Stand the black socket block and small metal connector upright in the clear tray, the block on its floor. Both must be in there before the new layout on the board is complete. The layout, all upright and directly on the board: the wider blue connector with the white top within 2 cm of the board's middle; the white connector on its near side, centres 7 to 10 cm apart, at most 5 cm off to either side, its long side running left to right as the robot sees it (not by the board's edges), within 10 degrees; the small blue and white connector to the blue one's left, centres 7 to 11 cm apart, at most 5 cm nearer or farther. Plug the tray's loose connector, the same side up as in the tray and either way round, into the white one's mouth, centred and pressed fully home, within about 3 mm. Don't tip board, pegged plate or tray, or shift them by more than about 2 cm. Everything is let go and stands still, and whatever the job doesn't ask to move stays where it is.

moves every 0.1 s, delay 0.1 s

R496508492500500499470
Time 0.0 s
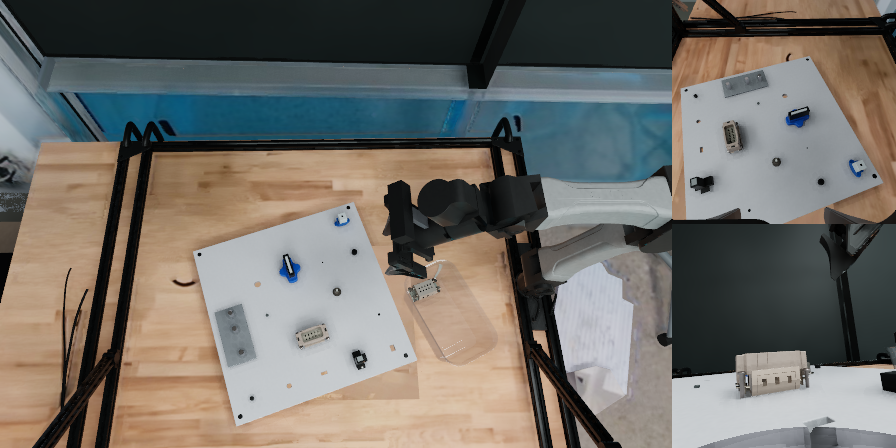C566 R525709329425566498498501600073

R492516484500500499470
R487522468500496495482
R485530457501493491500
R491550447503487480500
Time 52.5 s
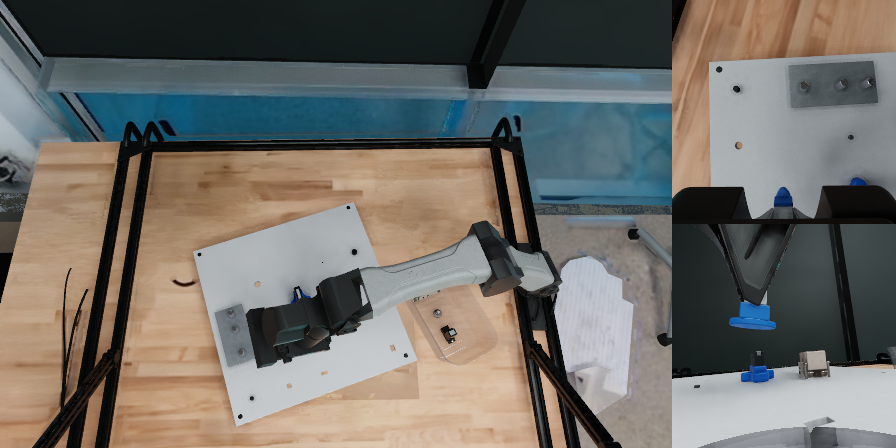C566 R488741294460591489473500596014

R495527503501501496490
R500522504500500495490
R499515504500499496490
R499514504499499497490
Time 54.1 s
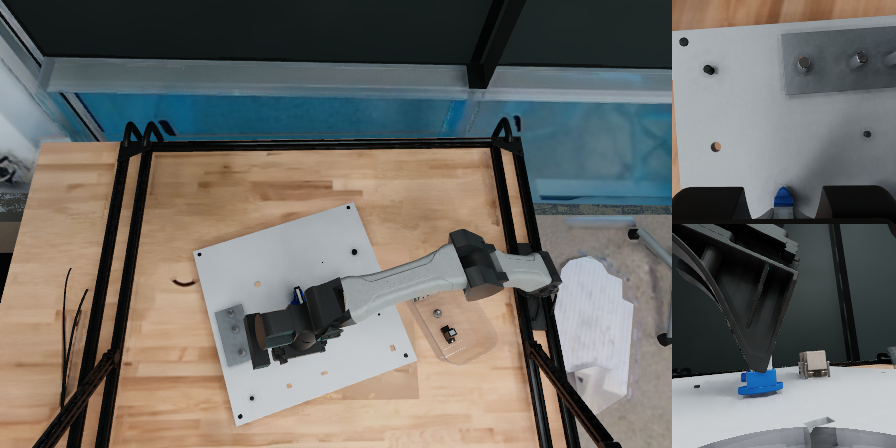C566 R488752295468594491473501596014

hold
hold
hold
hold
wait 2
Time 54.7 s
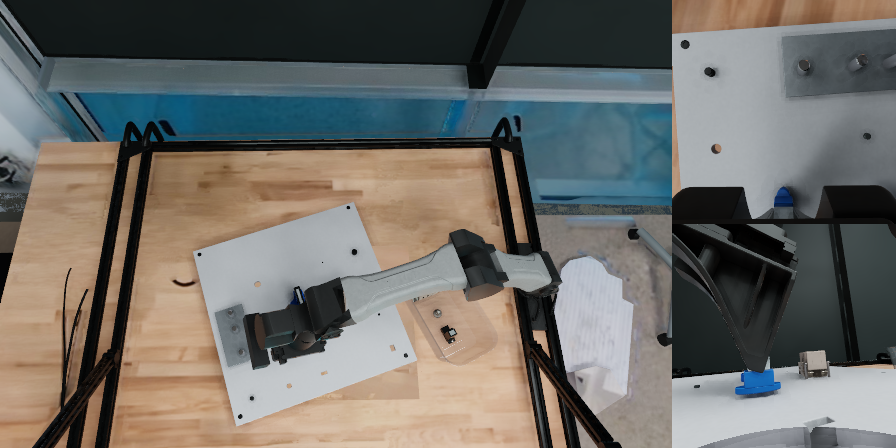C566 R488752295467594490473501596014

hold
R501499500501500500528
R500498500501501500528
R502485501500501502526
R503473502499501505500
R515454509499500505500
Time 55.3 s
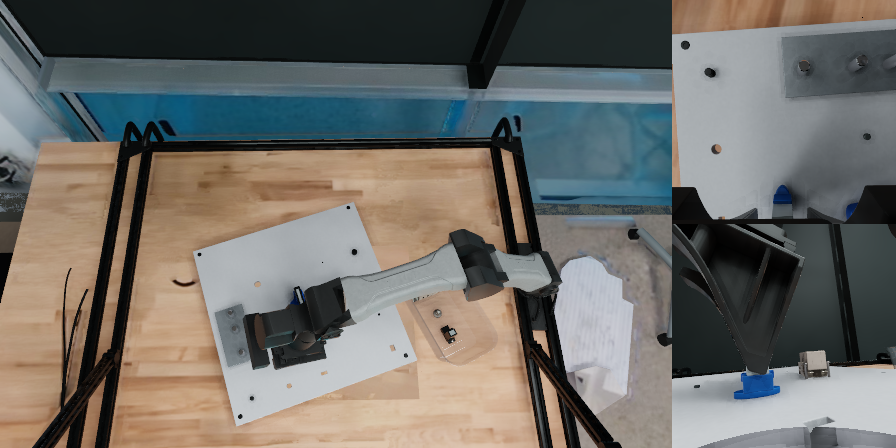C566 R488752295467594490473501596043

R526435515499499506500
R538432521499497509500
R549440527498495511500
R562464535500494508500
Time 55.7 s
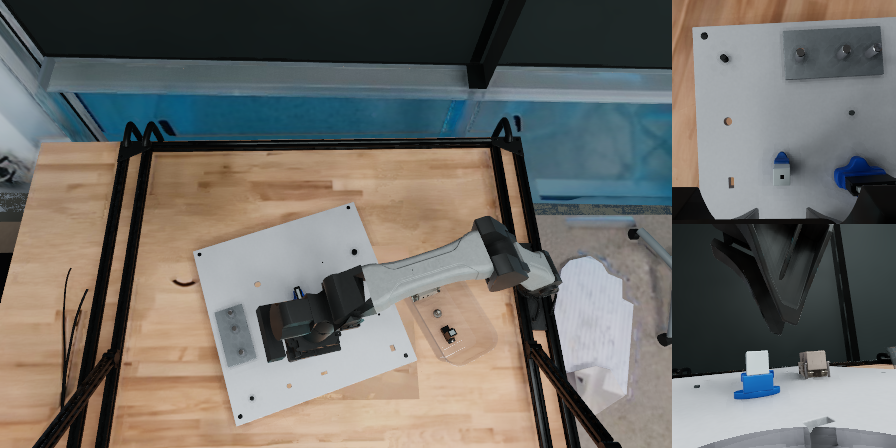C566 R497741298465593490471500596042

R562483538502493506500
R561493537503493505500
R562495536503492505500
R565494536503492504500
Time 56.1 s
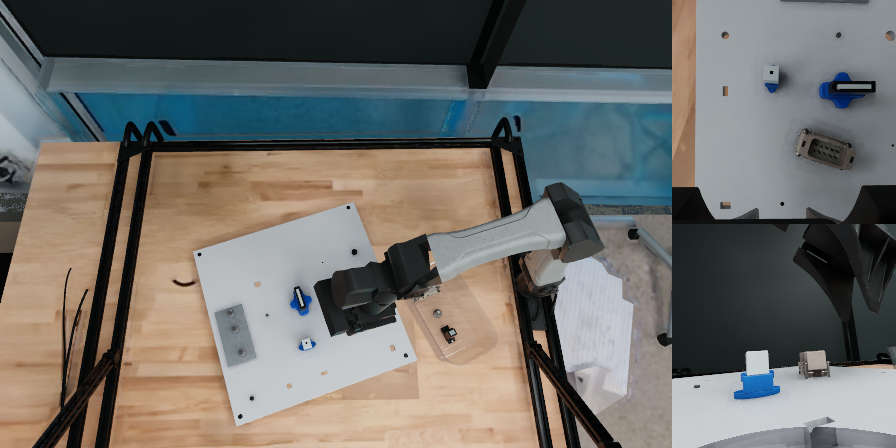C566 R522739311467594491466497594042

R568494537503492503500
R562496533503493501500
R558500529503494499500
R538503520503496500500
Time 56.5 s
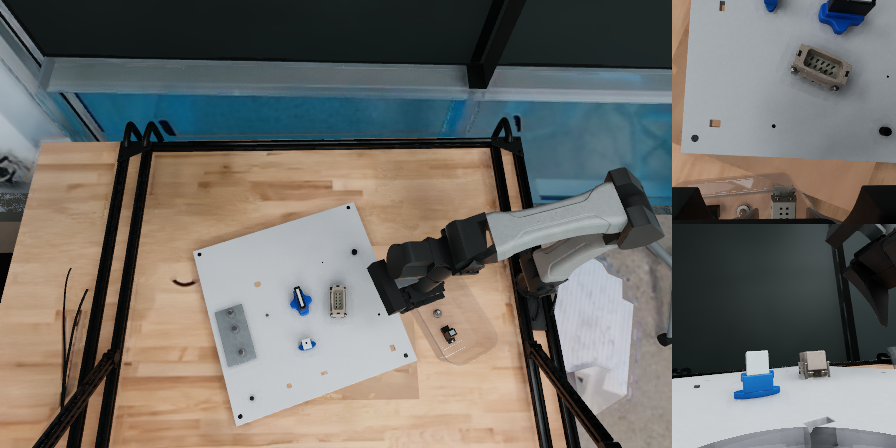C566 R543740322467594492460494592042

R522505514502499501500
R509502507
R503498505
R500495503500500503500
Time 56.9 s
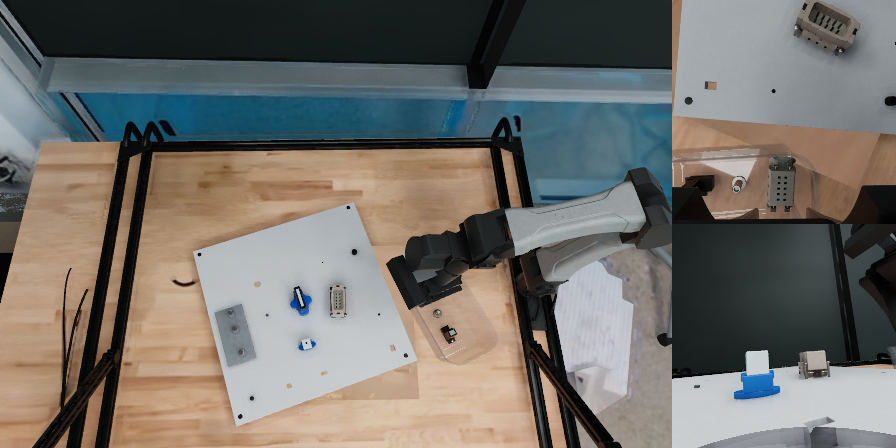C566 R551743325469595493458493591042

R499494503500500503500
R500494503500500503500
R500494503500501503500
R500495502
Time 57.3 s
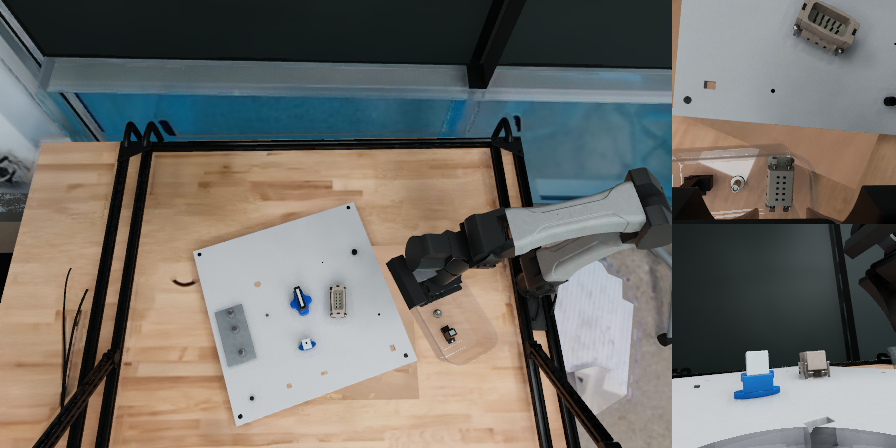C566 R551742326468595493458493590042

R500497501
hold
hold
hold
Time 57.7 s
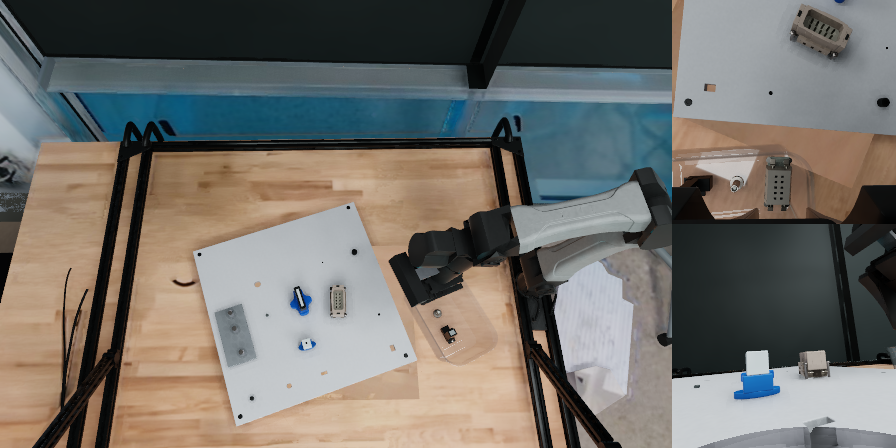C566 R551741326466594493458492591042

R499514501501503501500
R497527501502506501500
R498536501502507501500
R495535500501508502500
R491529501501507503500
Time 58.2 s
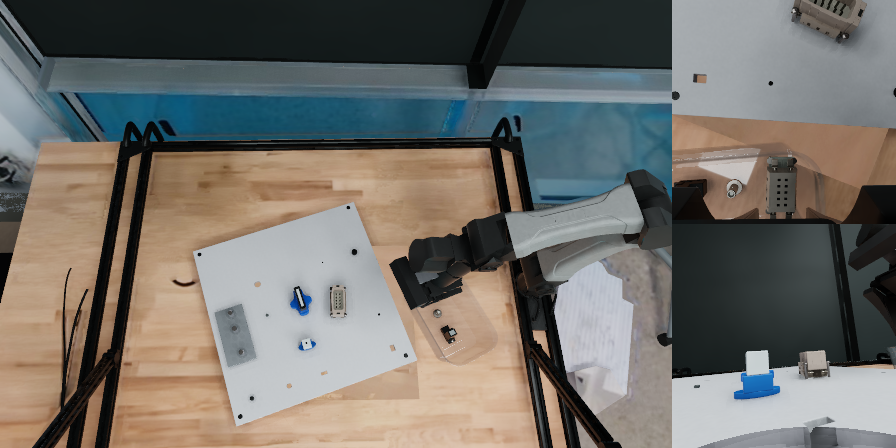C566 R553749326467594494461492592042

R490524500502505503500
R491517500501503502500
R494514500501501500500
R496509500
